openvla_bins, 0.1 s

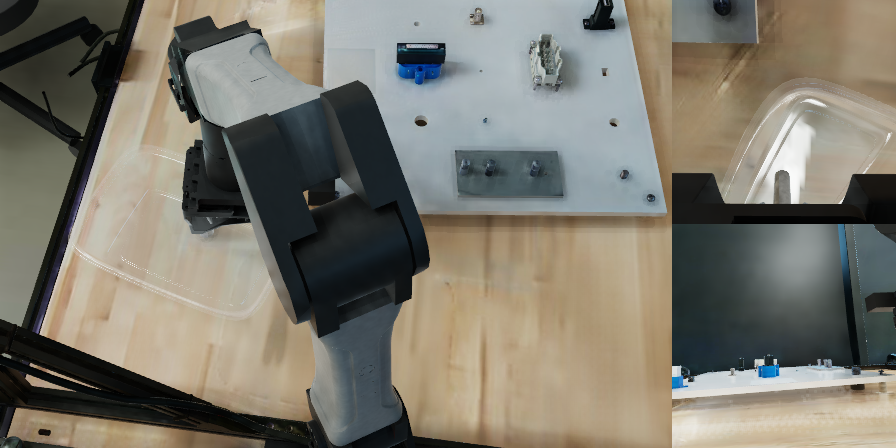R -149 -11 916, -6 51 86, 0 86 -51, 32. Camera 843, 0 -48 -87

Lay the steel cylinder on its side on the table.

128 129 130 128 128 128 111
